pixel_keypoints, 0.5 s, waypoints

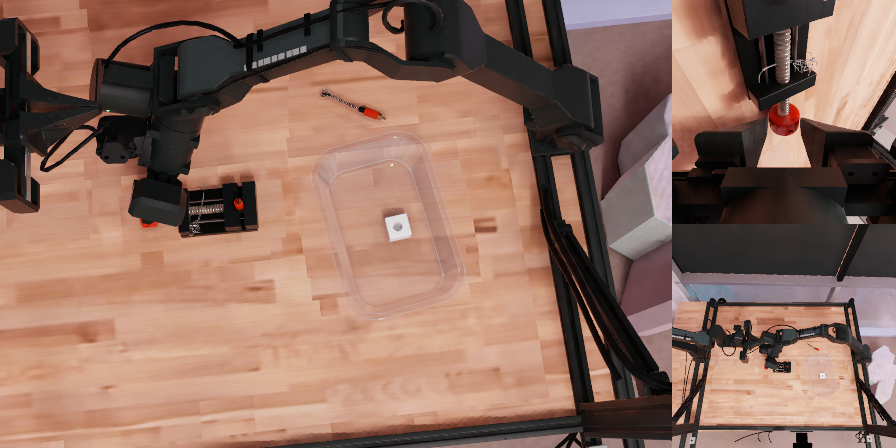R -232 -21 1099, -36 70 61, 6 67 -74, 34. Camera 1095, 0 -23 -97

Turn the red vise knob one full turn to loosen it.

R340470462316449481317523513
